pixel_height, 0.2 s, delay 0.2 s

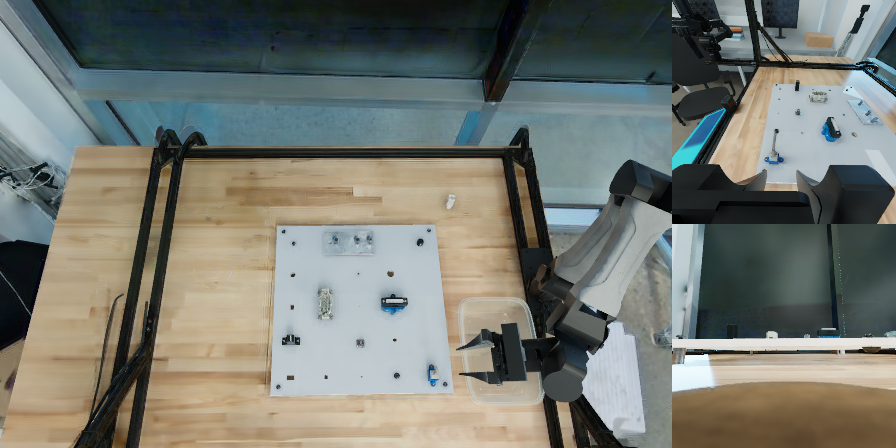R 260 931 111, -89 45 -1, -2 -3 100, 43. Camera 1040, 1 92 40, 100 -1 0

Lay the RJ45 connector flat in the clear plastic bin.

R461370102498501510500
